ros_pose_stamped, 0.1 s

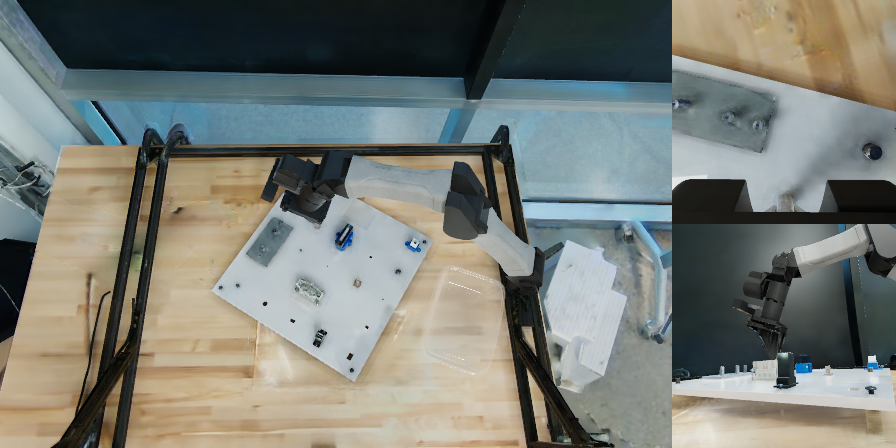R 485 -147 73, 33 -12 -94, -31 -95 1, 13. Camera 453 292 1071, -2 -39 -92, -100 1 1
pose: {position: {x: 0.4845, y: -0.1469, z: 0.0731}, orientation: {x: 0.973, y: -0.151, z: 0.173, w: 0.033}}
gripper: {position: 0.0131}

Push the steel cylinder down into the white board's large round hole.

pose: {position: {x: 0.4853, y: -0.1478, z: 0.0693}, orientation: {x: 0.974, y: -0.145, z: 0.171, w: 0.033}}
gripper: {position: 0.0000}
